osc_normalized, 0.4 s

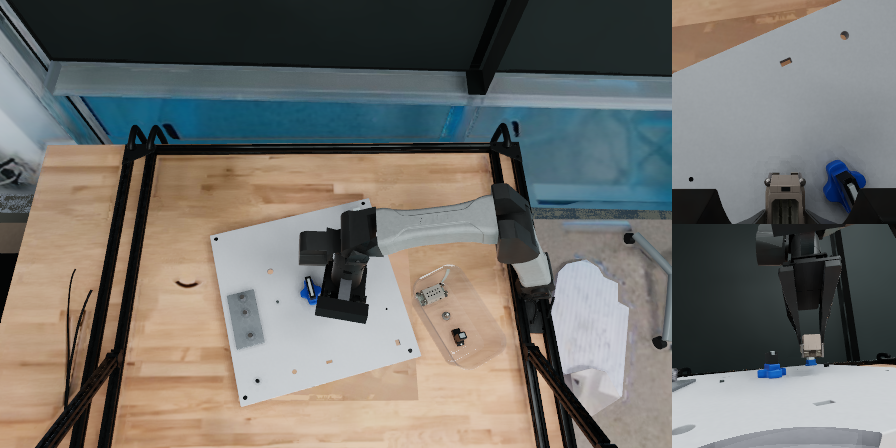R 419 16 86, 9 32 -94, 99 -17 4, 30. Camera 452 307 1060, -2 -41 -91, -100 1 2

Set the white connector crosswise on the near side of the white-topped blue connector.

[-0.017, -0.018, -0.142, -0.014, 0.120, 0.010, 1.00]
